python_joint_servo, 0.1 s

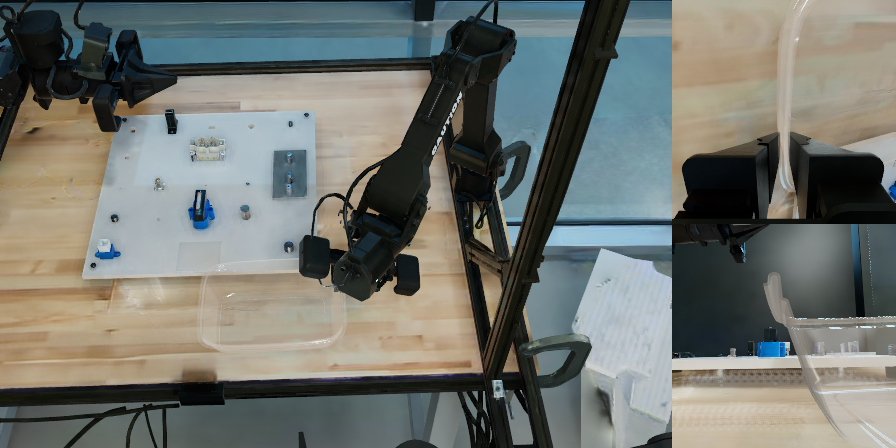R joints 56 102 65 -47 24 144, 246 236 57, 39 -14 -91, 92 4 38, 6. Camera 274 914 1015, -2 -64 -76, -100 3 0
arm.servo_j([0.969, 1.780, 1.135, -0.814, 0.419, 2.505])
arm.gripper.move(0.006)

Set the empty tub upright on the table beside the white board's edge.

arm.servo_j([0.967, 1.783, 1.129, -0.810, 0.413, 2.505])
arm.gripper.move(0.000)
